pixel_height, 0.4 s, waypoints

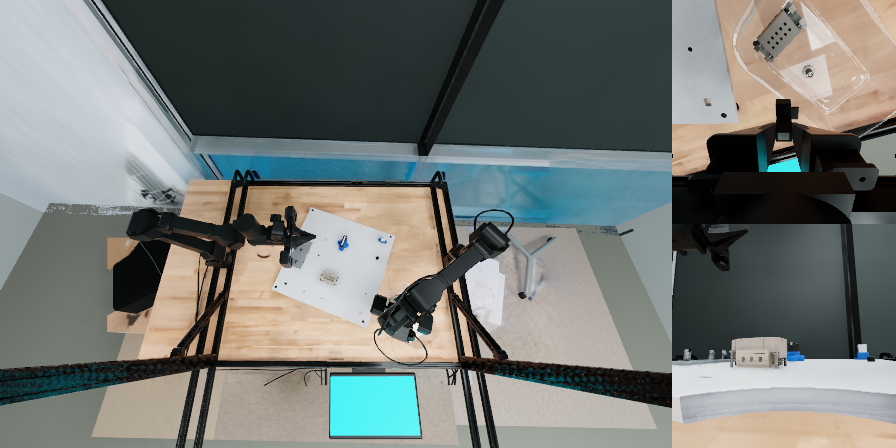R 203 917 77, -5 98 -17, 93 -1 -36, 16. Camera 1029, 0 91 42, 100 0 0

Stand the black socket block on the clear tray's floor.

R419328083501500501484
